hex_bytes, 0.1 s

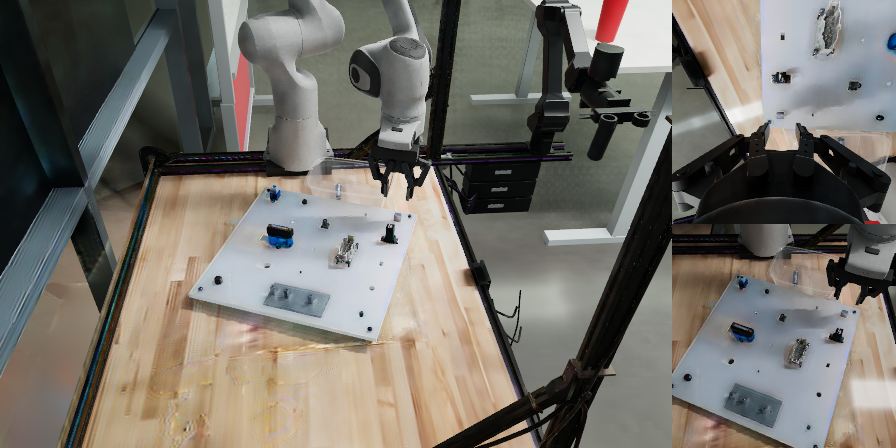R 134 735 1023, 1 100 1, -96 1 28, 41. Camera 845, 0 63 78, 100 0 0

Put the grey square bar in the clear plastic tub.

8008027FB8098017FE838
